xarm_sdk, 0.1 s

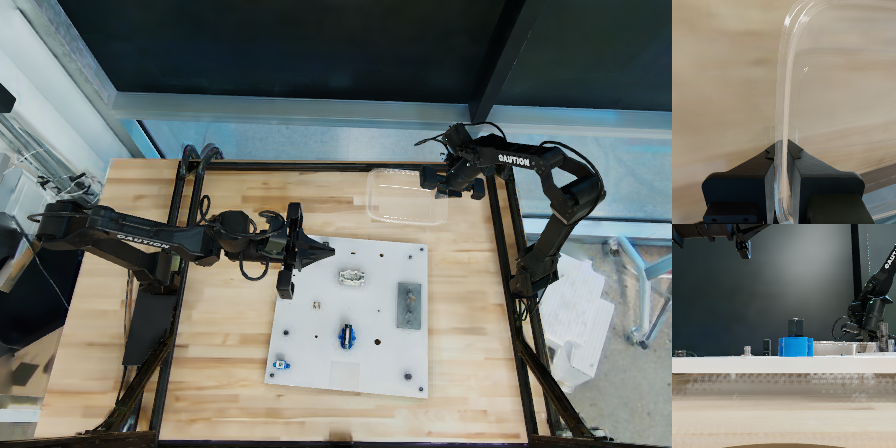R 193 -261 34, 29 1 -96, 96 -3 29, 1. Camera 482 304 1059, 0 -42 -91, -100 -1 1
arm.set_servo_cartesian([193.0, -260.7, 34.4, 162.9, -1.0, 88.7])
arm.set_gripper_position(14)

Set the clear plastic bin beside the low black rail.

arm.set_servo_cartesian([193.6, -264.6, 30.6, 163.9, -4.8, 89.0])
arm.set_gripper_position(0)
